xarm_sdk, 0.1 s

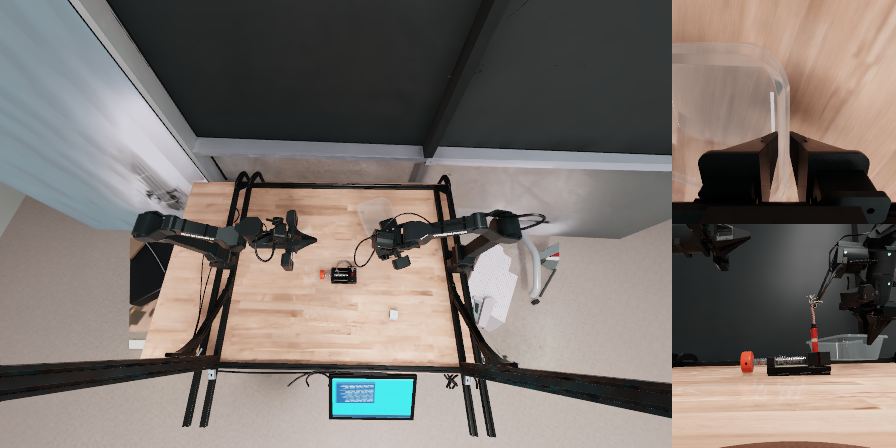R 266 -67 67, 11 -31 -95, -33 89 -33, 8. Camera 460 315 1058, 2 -42 -91, -100 -3 -1
arm.set_servo_cartesian([266.5, -66.5, 66.5, -161.0, 0.1, -159.7])
arm.set_gripper_position(82)

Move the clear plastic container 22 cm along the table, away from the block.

arm.set_servo_cartesian([267.5, -85.0, 66.5, -160.5, -0.1, -159.5])
arm.set_gripper_position(0)
